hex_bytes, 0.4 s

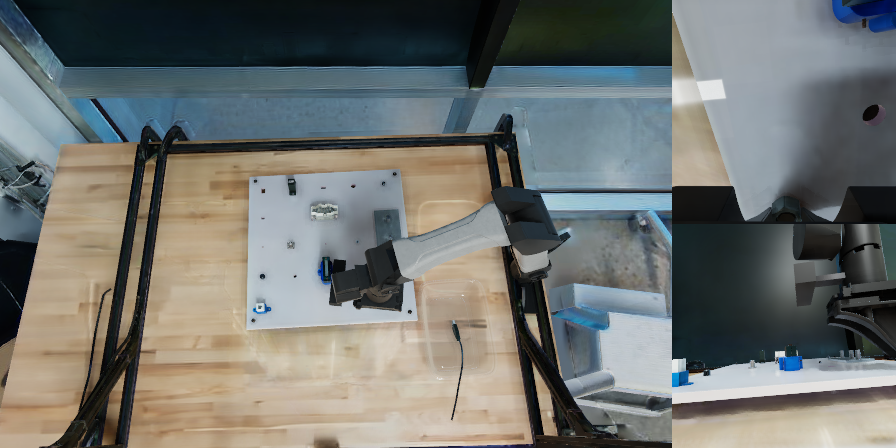R 120 1038 247, 1 100 1, 11 -1 99, 21. Camera 1083, -1 92 39, 100 1 0

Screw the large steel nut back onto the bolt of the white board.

80A80A7EA7EB805801826
